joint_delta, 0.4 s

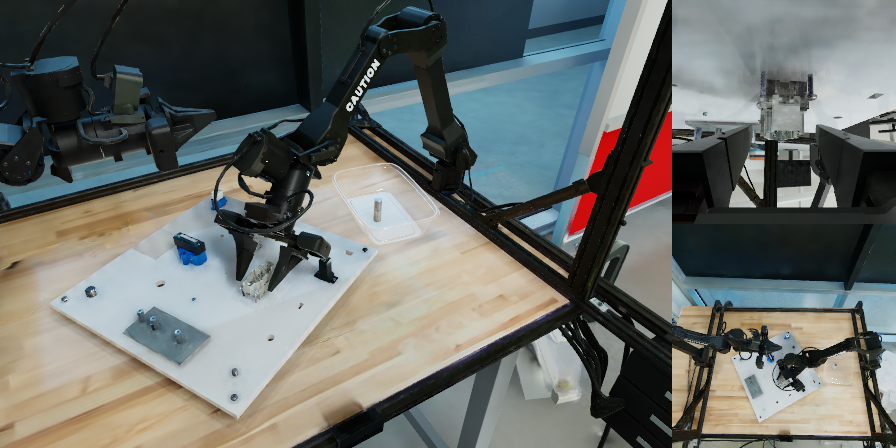R joints 6 114 64 6 -23 -20, 485 119 62, 62 46 -63, -59 81 0, 52. Camera 656 680 588, -39 -70 -59, -87 49 0

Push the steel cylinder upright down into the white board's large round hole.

R494477495481498497501
